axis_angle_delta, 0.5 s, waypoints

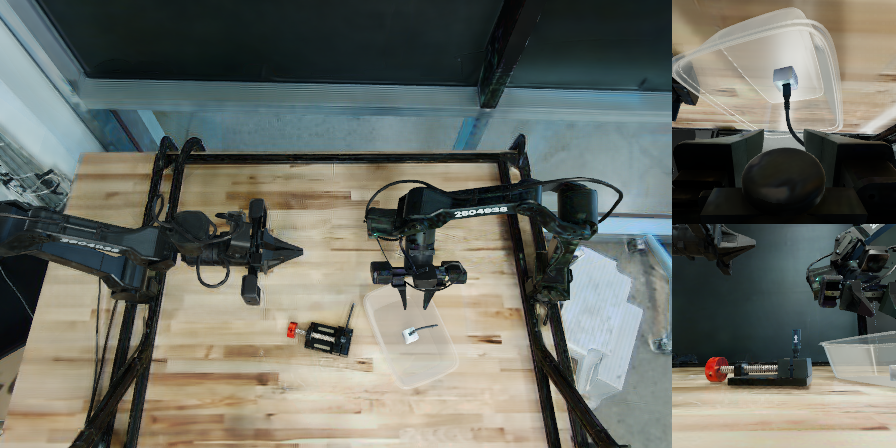R 306 56 110, 1 70 -71, -100 -2 -3, 38. Camera 468 304 1028, 0 -43 -90, -100 0 0

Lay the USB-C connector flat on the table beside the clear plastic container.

position: -0.1 0.6 -1.6; rotation: -0.36 0.28 0.89 7.1; gripper: 3.7
